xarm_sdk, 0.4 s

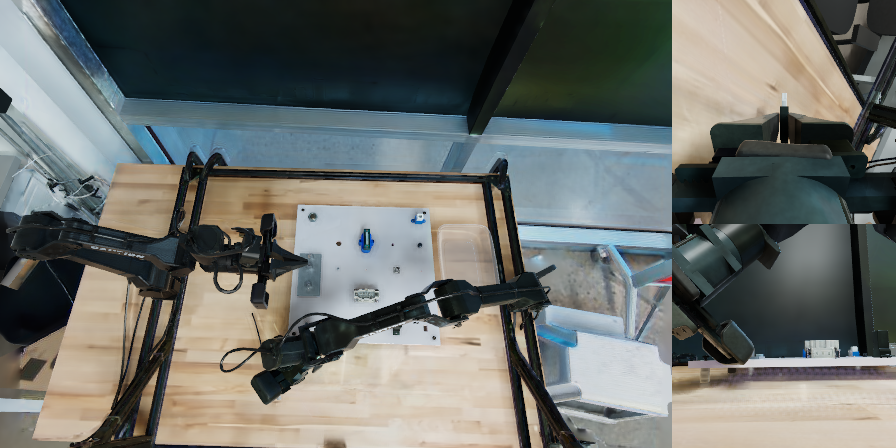R 609 222 41, 51 44 -74, 59 45 67, 7. Camera 476 244 1018, 0 -42 -91, -100 -2 1
arm.set_servo_cartesian([609.4, 222.2, 40.5, 137.8, -1.9, 129.1])
arm.set_gripper_position(78)

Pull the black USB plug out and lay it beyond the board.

arm.set_servo_cartesian([613.5, 223.4, 27.5, 137.5, -1.8, 129.0])
arm.set_gripper_position(0)
